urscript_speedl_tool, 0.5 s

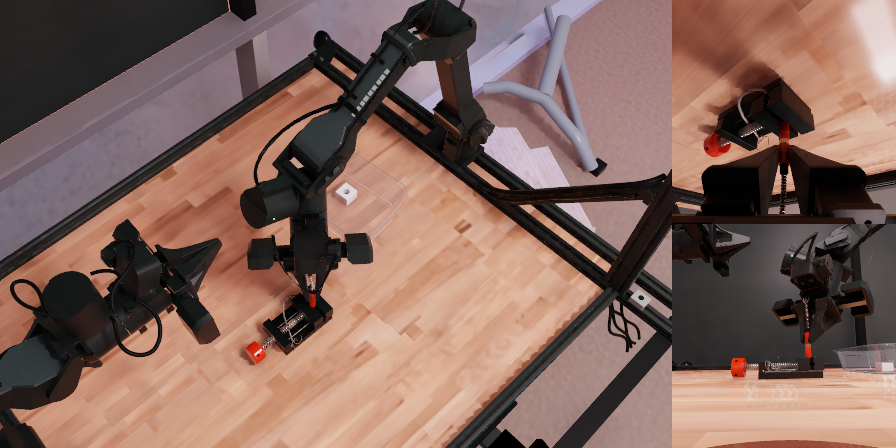R -37 997 542, 3 84 -54, 100 1 7, 10. Camera 1064, 0 83 56, 100 0 0

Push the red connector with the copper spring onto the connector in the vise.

speedl(in_tool([0.007, 0.001, 0.003, -0.01, 0.02, 0.03]), a=5)
rq_move(153)
